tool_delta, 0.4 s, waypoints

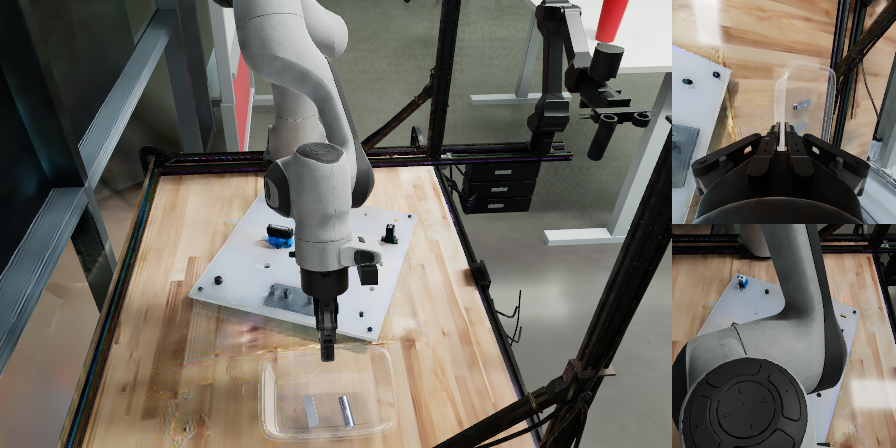R -16 745 598, 2 94 -34, 7 -34 -94, 7. Camera 845, 0 63 78, 100 0 0

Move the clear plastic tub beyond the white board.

R502494512497500501493
